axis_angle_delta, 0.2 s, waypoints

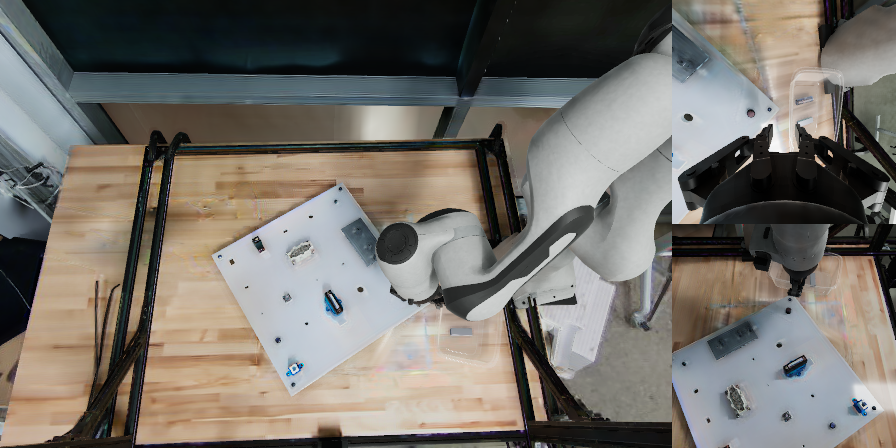R 244 94 113, -34 6 -94, -91 23 35, 36. Camera 468 318 1062, -3 -40 -92, -100 3 2

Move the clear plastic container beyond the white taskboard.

position: -1.4 0.3 0.1; rotation: -0.25 0.70 -0.67 1.5
